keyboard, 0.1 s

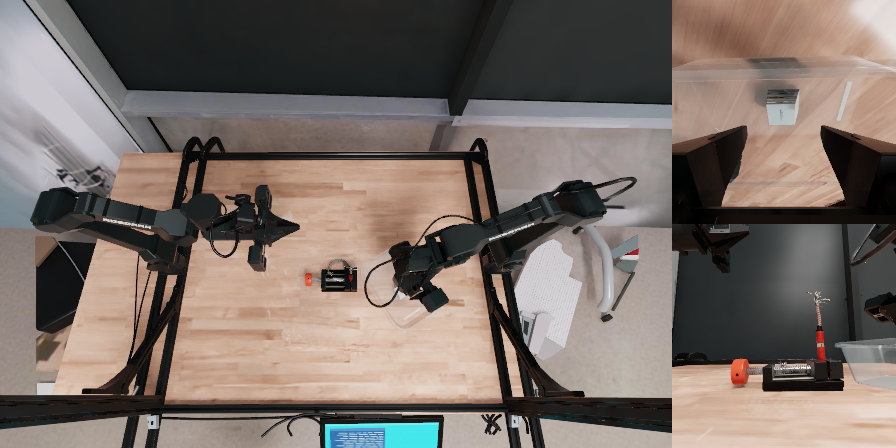R 188 972 264, -29 94 -16, 50 0 -87, 62. Camera 1028, 0 91 42, 100 0 0

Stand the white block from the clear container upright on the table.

> a2 f10 i1 l2 x1
